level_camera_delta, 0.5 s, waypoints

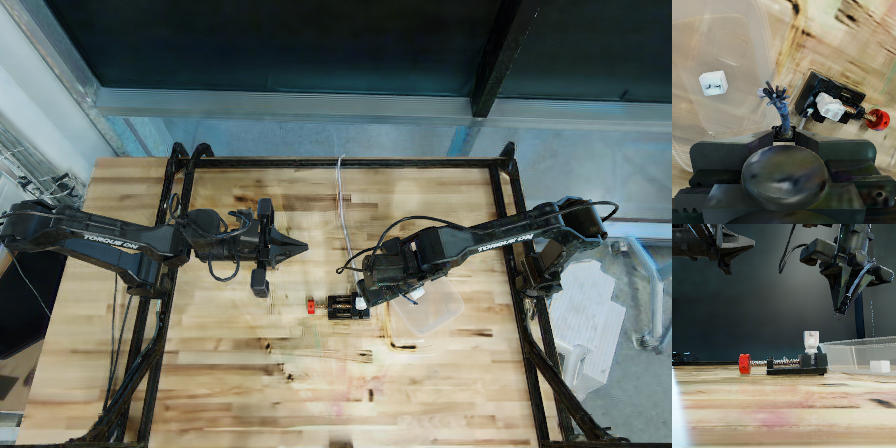R 131 914 292, -18 98 10, -90 -12 -42, 19. Camera 1049, 1 90 44, 100 -1 0

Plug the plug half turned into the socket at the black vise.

R460497489463519493481
